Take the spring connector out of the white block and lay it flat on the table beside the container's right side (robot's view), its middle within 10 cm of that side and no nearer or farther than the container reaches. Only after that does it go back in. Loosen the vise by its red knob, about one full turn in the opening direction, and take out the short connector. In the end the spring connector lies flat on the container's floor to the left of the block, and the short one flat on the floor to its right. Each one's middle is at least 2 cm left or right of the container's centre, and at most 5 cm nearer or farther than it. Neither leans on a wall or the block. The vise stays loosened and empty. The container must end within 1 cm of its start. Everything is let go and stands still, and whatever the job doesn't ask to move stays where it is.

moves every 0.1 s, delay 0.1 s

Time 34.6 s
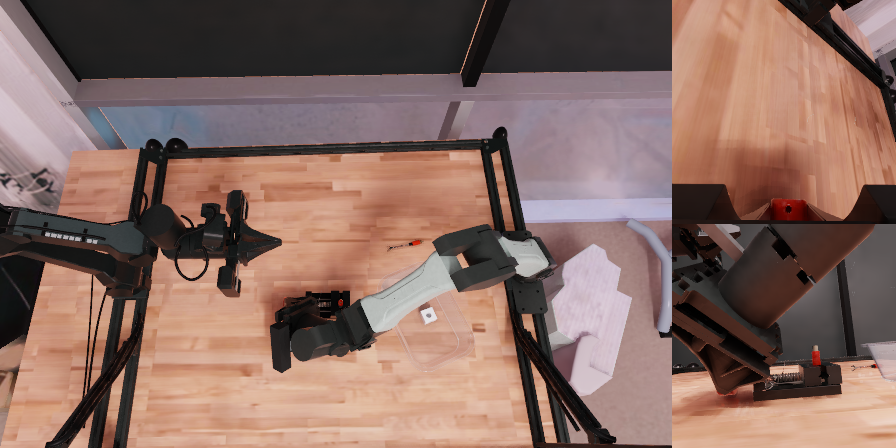C566 R478761320425552542498435576029

R499495491455499499472
R498490489443498500490
R497486489437497501490
R499487490432497500490
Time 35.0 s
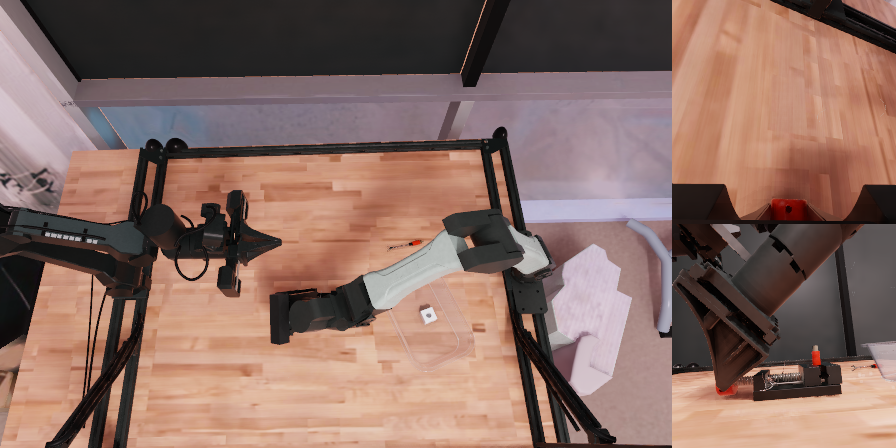C566 R478761321425563520498468595029

R501488491431497499490
R502490493432498498490
R503491496435498498490
R503492498442499497490
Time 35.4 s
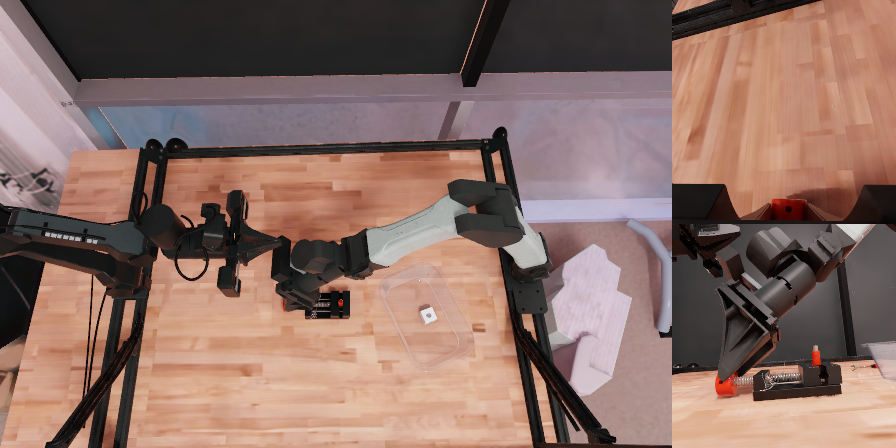C566 R478761321425562478499532595029

R504494500447499497490
R502497503461501497490
R501499504472502497490
R500499504483502497490
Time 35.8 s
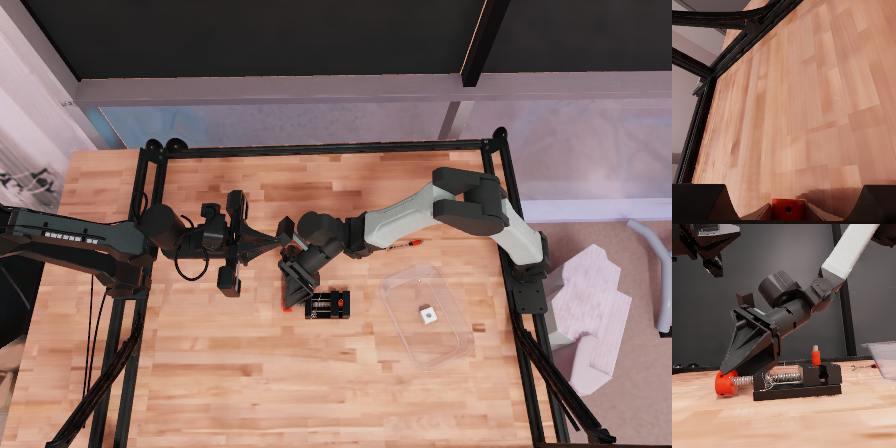C566 R478761322424546454499569572029

R500499504488502497490
R500499504491502497514
R500499504492502497511
R500499504493502497510
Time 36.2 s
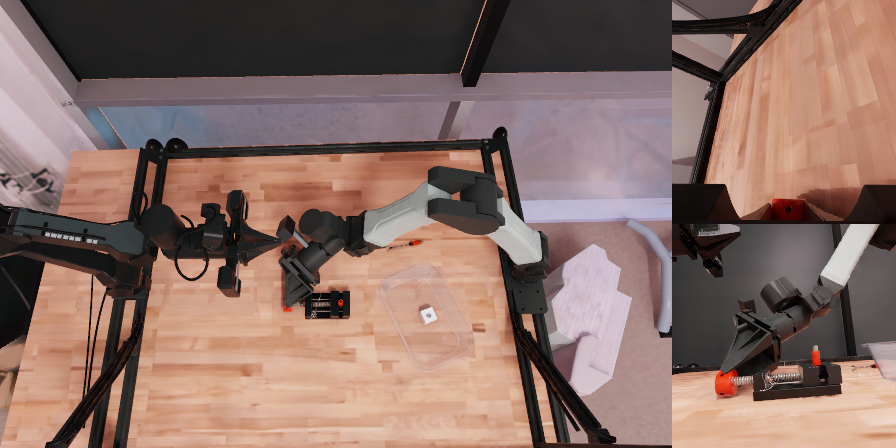C566 R478761322424543451500574567035

R501500502494501498500
R501501500497500498500
R501503497
R501504497
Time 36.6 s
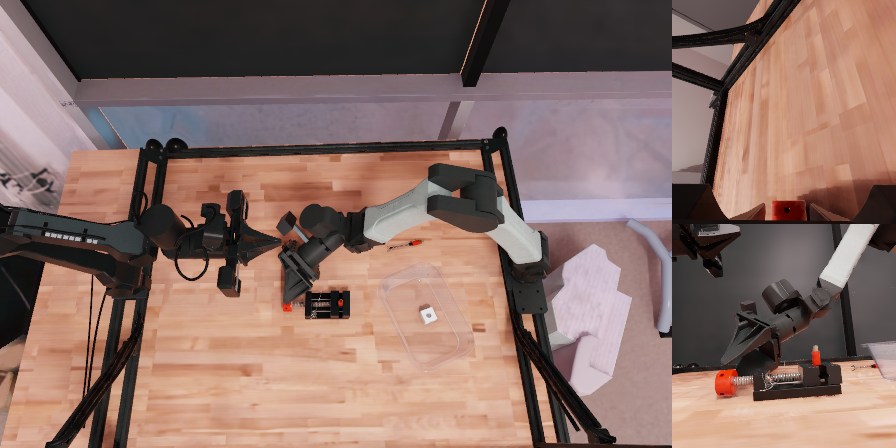C566 R478760323423542451503578563038

R501504498
R500503498
R500501498
hold
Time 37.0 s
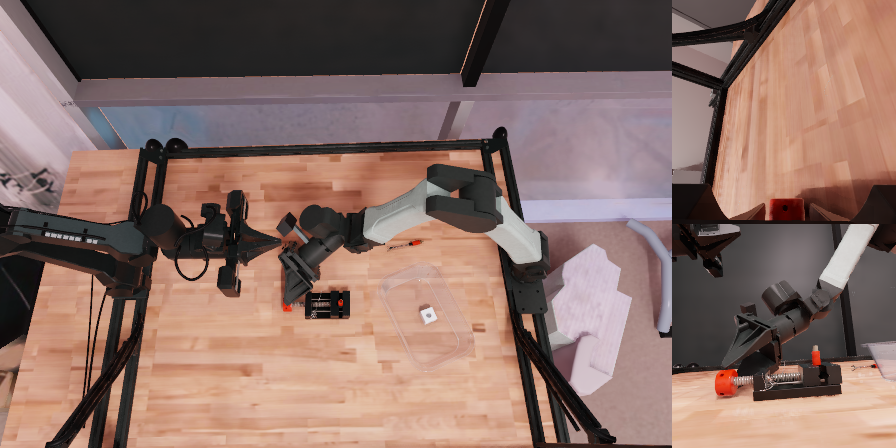C566 R478761323424542451503578562038

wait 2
R503497509501500500508
R506494517502500499508
R514488515508499500533
R521483516515499501529
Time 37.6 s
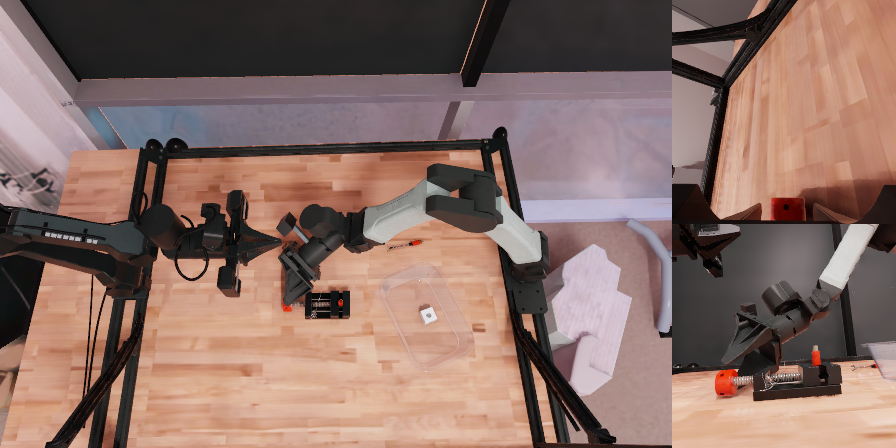C566 R479760323424541449501579562050

R535477513526499501518
R546474511534499502500
R550465506538497504500
R548458503540496507500
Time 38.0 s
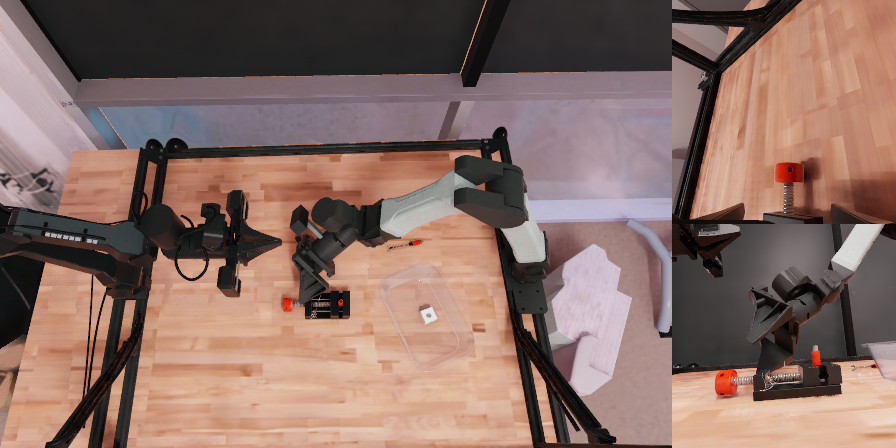C566 R489755326425550456498564577075

R548465500541495507500
R550479503542496506500
R546495506539498504500
R542503508536499503500
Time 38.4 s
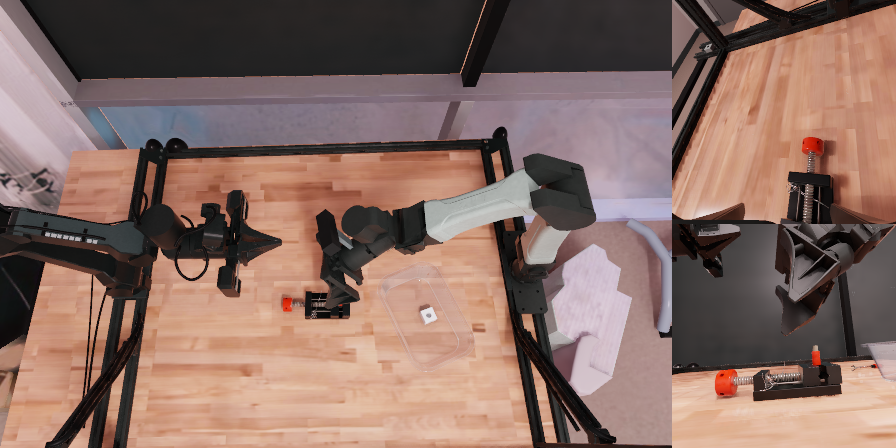C566 R501742321423555469485533593074

R534505510530500503500
R529501511525500504500
R520497510517501503500
R514495508511501503500
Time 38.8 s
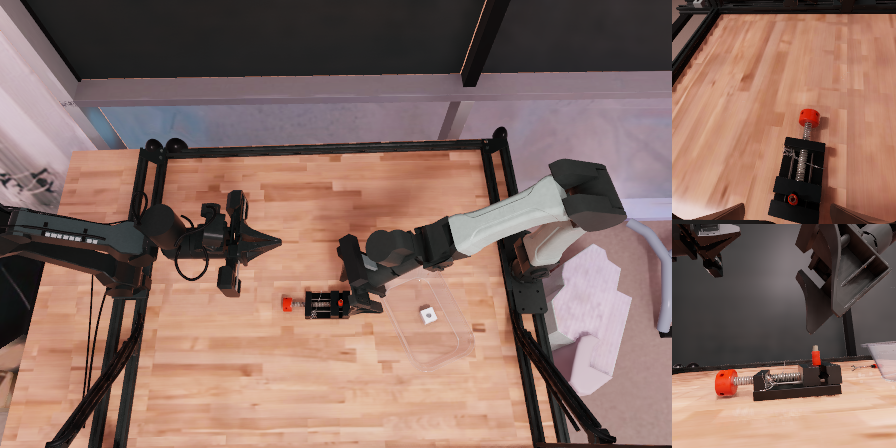C566 R511745320423561480480507598074

R509494507507501502500
R508495506505501502500
R507493505504501502500
R507492504503501502500
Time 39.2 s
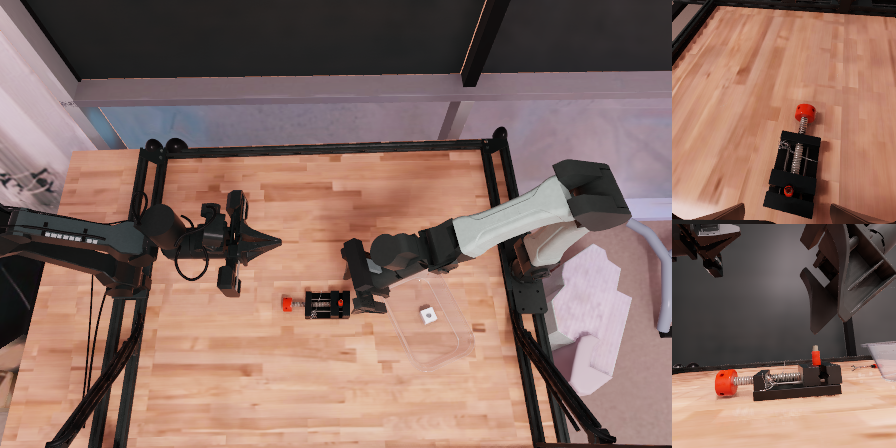C566 R513745321423562483480502598074

R506492504503501502500
R506492503503501502500
R505493503503501502500
R504497502
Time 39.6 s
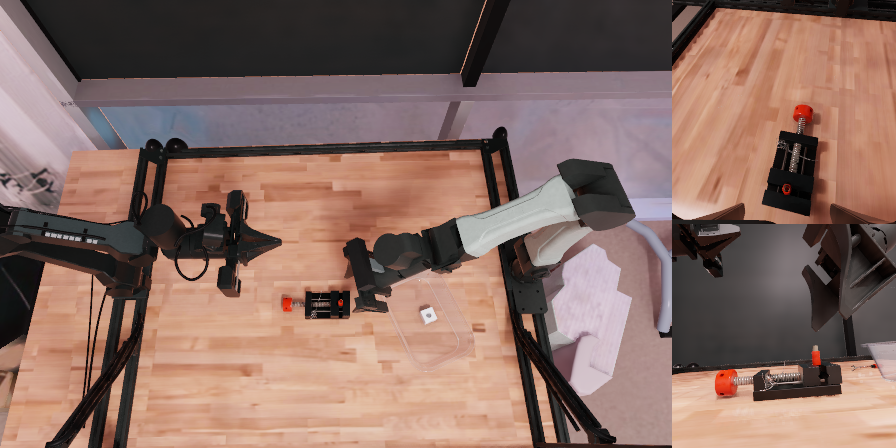C566 R513744321422561484481501598074

R503501502
R502504502
R502503500
hold
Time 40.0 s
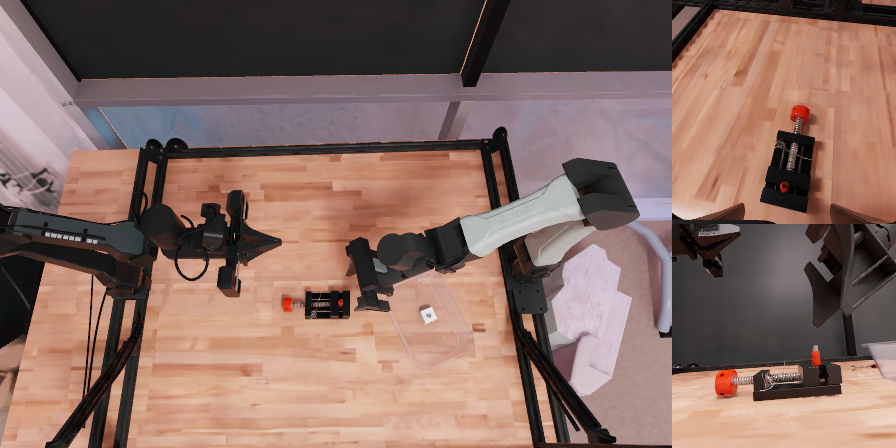C566 R514743322422560486481499598074

hold
hold
hold
R488500497499500501460
R477501494499500502460
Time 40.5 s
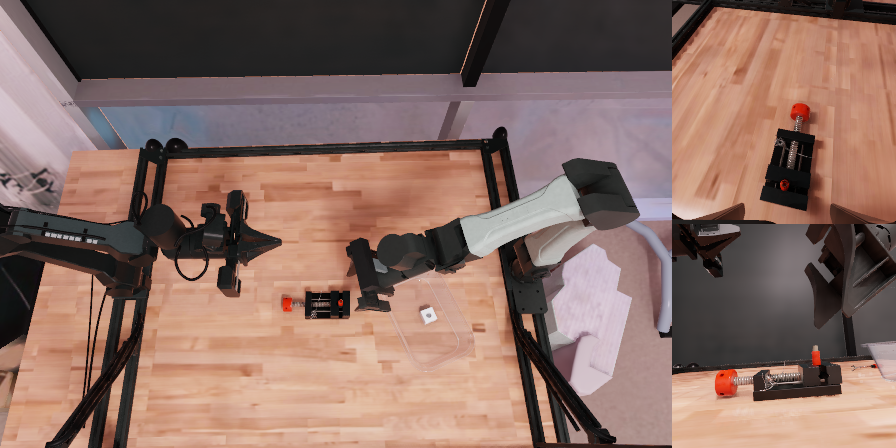C566 R514744322422561486481499598067

R471508492499500502468
R465512491499500503489
R470512492498500504507
R474510494498500505500
